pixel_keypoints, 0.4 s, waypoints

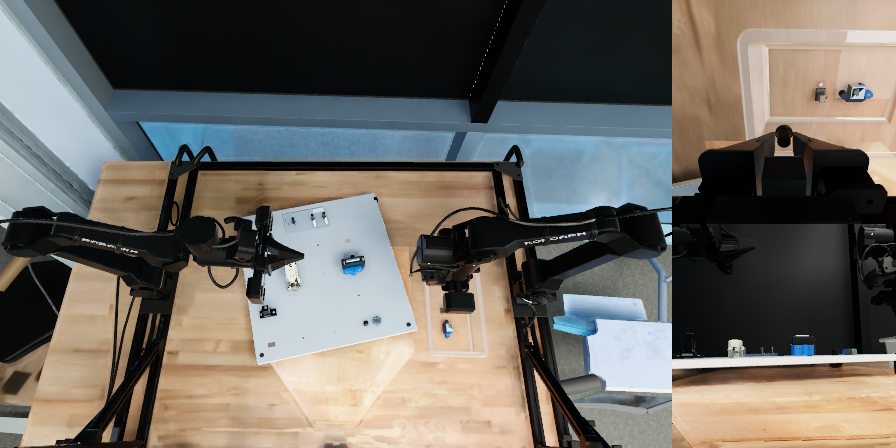R 254 129 995, -6 43 90, -1 90 -43, 15. Camera 1053, -1 -43 -90

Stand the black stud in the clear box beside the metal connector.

R629584551612601542612614549
